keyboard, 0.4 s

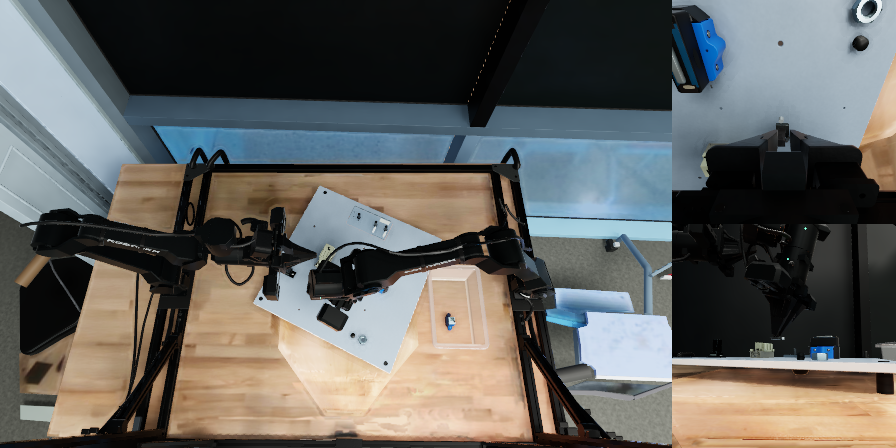R 3 970 264, -24 96 13, -46 0 -89, 11. Camera 1056, -1 91 42, 100 1 0

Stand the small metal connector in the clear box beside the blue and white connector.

> d71 r19 s2 q7 x11
